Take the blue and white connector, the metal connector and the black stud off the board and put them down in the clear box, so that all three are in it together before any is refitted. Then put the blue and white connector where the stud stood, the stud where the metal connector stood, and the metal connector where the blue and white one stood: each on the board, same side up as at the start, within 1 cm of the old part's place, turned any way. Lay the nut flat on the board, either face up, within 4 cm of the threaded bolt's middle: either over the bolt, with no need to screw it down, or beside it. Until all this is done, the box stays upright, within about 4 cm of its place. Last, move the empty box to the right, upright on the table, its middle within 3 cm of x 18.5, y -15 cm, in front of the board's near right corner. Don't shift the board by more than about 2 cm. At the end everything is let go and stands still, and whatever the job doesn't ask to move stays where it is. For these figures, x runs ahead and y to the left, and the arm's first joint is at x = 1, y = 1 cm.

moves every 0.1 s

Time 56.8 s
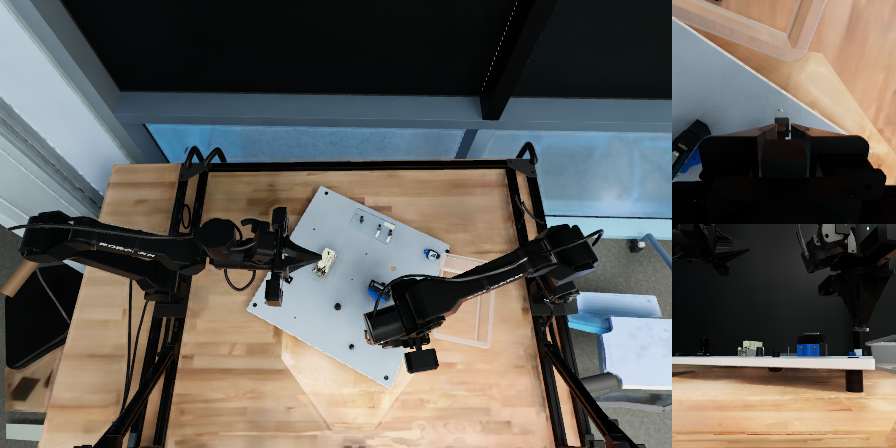C564 R526743303501600502514502401011

R478503474500492500490
R477502475500492500490
R478503475500493500490
R481504478500494500490
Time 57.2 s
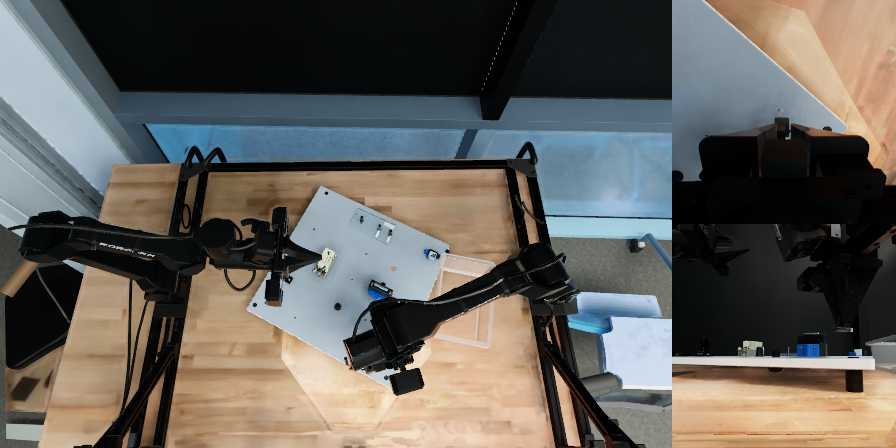C564 R517745294500600502524502403011

R486504485500495500490
R490507490500497500490
R493509492
R494509492500499500490
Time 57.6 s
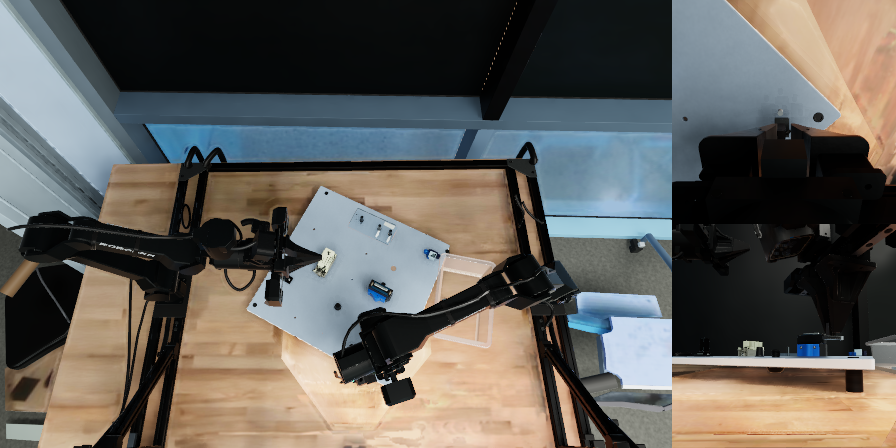C564 R512748290500600502528502404011

R495507493
R496505496
R498505498
R499505500
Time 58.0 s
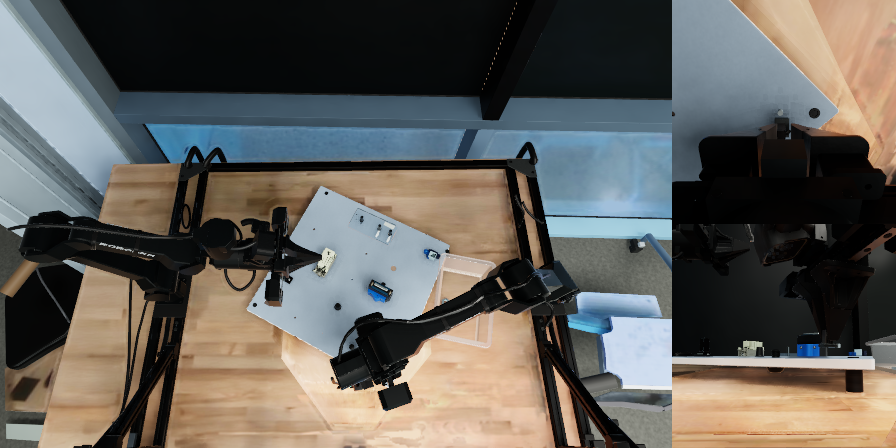C564 R511750288500600502528502404011

R500506500
R501507500
R500507500
R500504500
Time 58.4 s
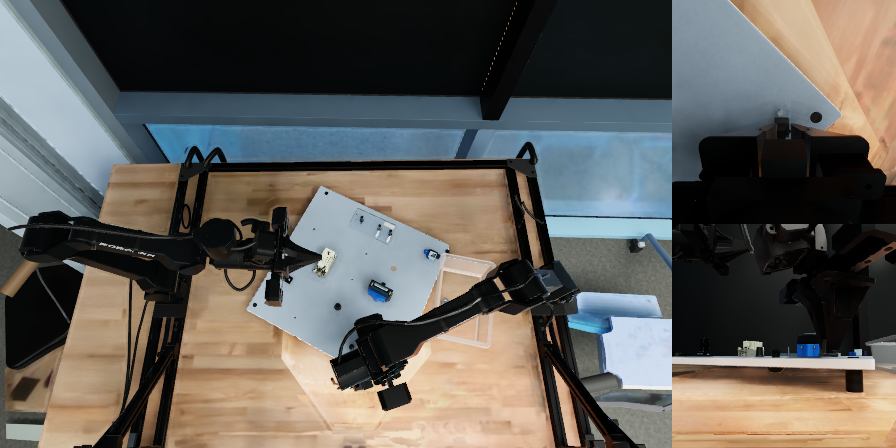C564 R511752288500600502528502404011

hold
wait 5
R500501500500499500514
R501501500500499500510
R501500500500500500508
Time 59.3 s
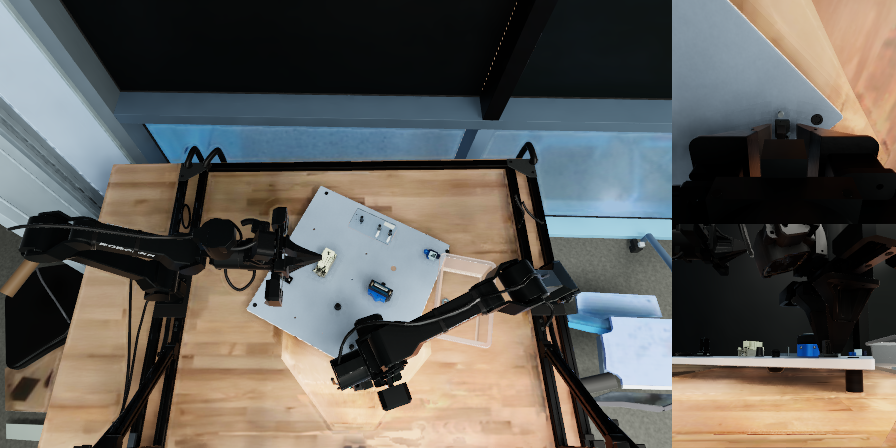C564 R511753288501600502529502404020

hold
R499498500
hold
R500490500
R501482500
R508479508500503501500
